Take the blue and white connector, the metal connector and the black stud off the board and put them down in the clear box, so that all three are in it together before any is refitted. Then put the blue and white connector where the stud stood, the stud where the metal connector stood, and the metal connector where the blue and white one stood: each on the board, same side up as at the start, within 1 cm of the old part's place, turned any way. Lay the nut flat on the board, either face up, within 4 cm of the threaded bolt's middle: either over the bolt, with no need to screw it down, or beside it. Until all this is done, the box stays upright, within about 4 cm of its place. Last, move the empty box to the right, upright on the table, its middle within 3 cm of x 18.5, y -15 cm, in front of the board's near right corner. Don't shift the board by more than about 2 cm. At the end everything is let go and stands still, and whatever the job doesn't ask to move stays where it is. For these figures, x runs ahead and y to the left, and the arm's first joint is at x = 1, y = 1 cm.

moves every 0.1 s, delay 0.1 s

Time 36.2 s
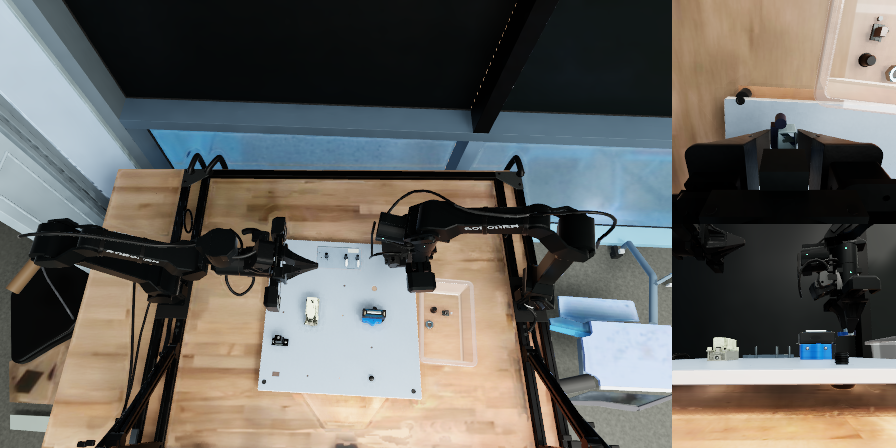C565 R542749338501600500501500400023

R494511509500502500490
R497513504
R498514504
R499512504
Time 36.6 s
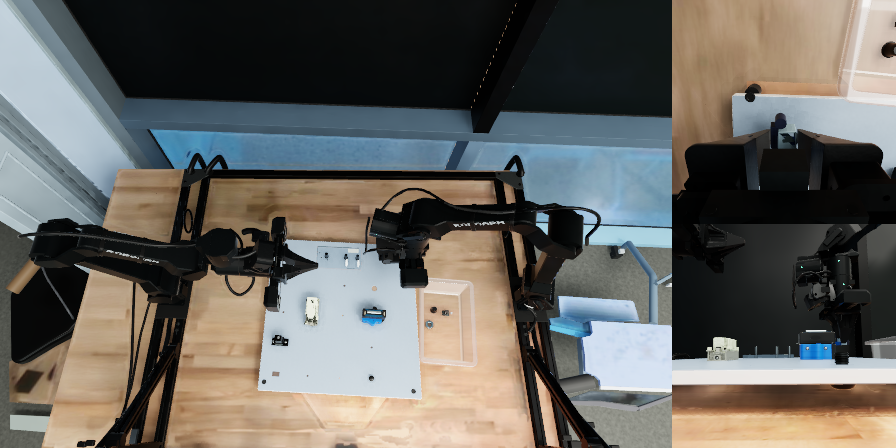C565 R540754342501600500500500400023

R498508502
R499507501
R500506500
R500507500
